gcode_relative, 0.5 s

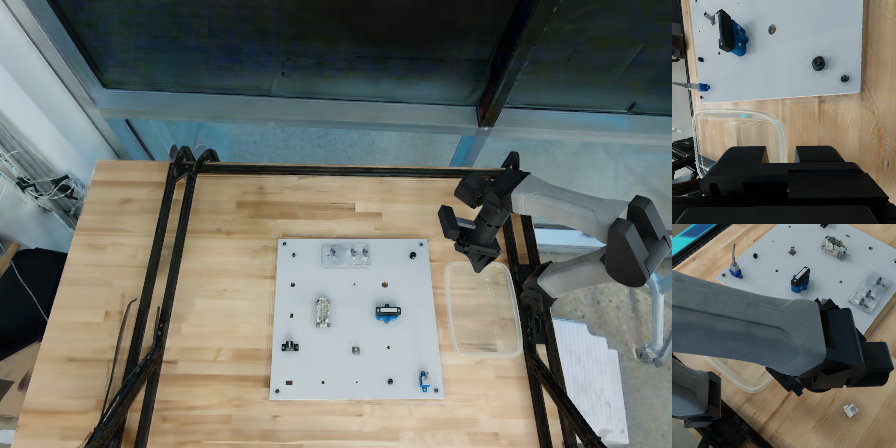R 140 -65 67, 24 42 -87, -1 -90 -44, 5. Camera 499 298 1039, -1 -44 -90, -100 -1 2

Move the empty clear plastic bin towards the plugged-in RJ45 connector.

G91 G1 X-4.8 Y58.3 Z-3.8 A-0.3 B0.0 C0.5 S0.0
